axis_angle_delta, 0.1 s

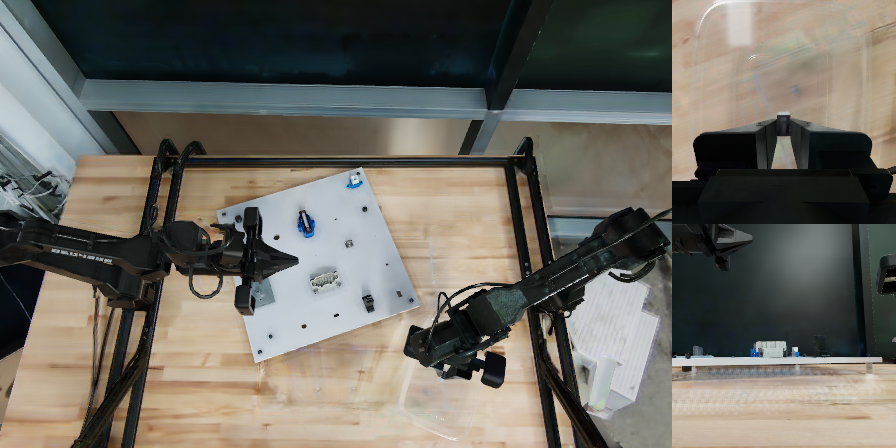R 251 169 78, 11 32 -94, 94 -33 -1, 10. Camera 451 293 1053, 2 -42 -91, -100 -1 -1

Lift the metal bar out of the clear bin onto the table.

position: 0.0 0.0 5.2; rotation: 0.59 -0.79 -0.14 0.3; gripper: 0.0
